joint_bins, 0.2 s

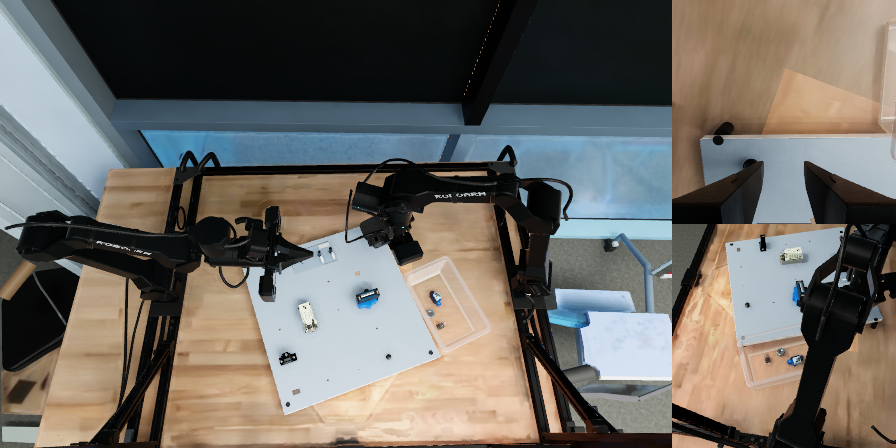R joints -17 110 86 -66 0 -36, 339 -104 90, 0 -1 -100, -34 94 0, 29. Camera 482 327 1047, 0 -44 -90, -100 1 0

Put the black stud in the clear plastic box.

123 136 138 126 129 124 96
